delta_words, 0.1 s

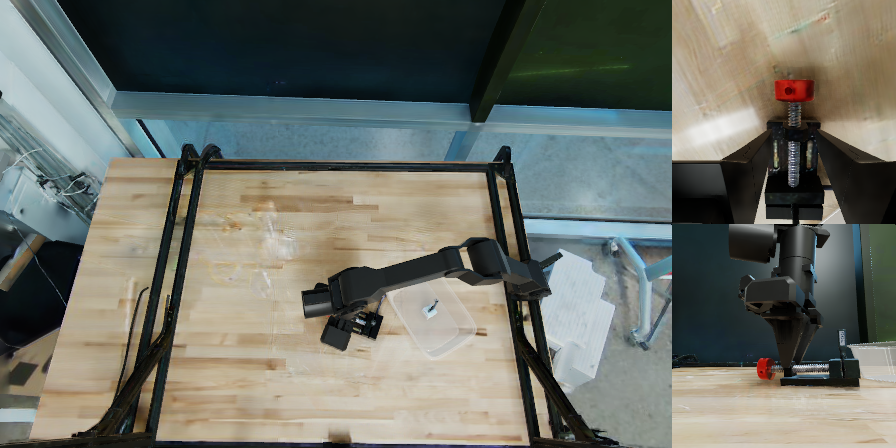R 24 1002 224, -7 100 3, 36 0 93, 40. Camera 1038, 0 91 42, 100 0 0

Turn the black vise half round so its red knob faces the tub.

R down 4 tipaway 0 close 1
